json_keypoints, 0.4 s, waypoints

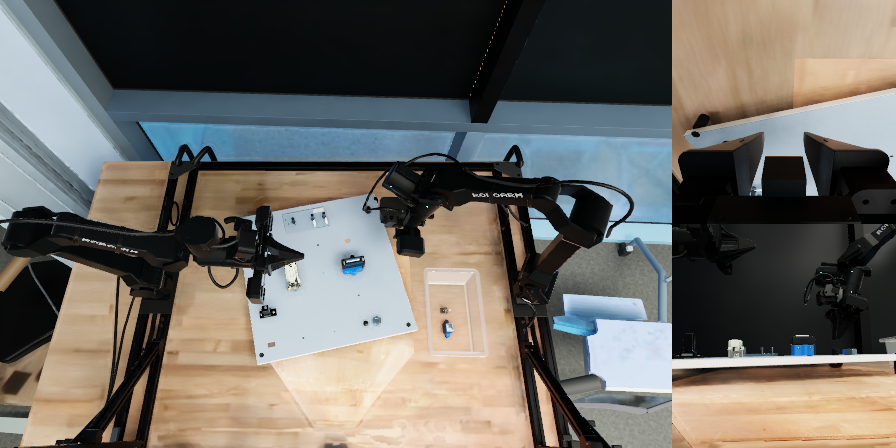R 319 -137 84, 31 -1 -95, 1 100 -1, 36. Camera 449 311 1053, 2 -43 -90, -100 -2 -1
{"arm": {"points": [281.6, -135.4, 197.8, 318.7, -164.4, 83.9, 319.0, -108.7, 83.5]}}

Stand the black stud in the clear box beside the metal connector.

{"arm": {"points": [340.8, -207.3, 189.2, 370.2, -236.3, 73.1, 370.6, -180.4, 72.7]}}
